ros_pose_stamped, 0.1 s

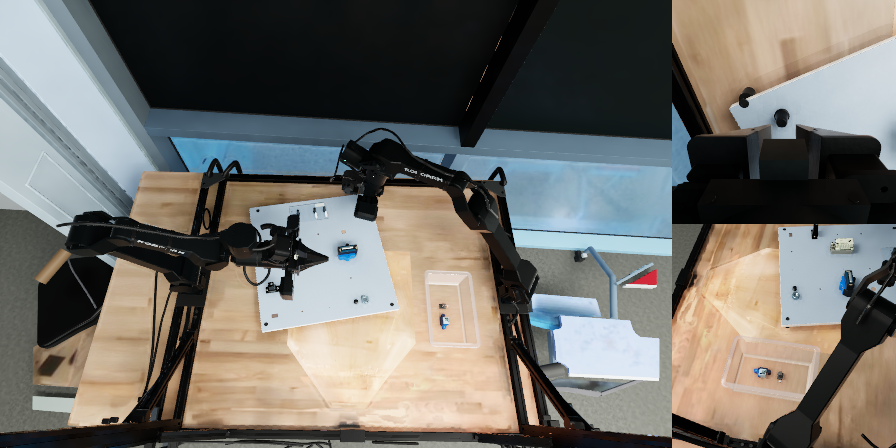R 421 -250 80, 10 -2 -100, 18 98 0, 20. Camera 525 308 1057, -2 -44 -90, -100 -3 3
pose: {position: {x: 0.4206, y: -0.2500, z: 0.0800}, orientation: {x: 0.091, y: 0.995, z: -0.007, w: 0.049}}
gripper: {position: 0.0200}

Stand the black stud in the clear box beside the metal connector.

pose: {position: {x: 0.4235, y: -0.2527, z: 0.0752}, orientation: {x: 0.090, y: 0.995, z: -0.008, w: 0.051}}
gripper: {position: 0.0196}
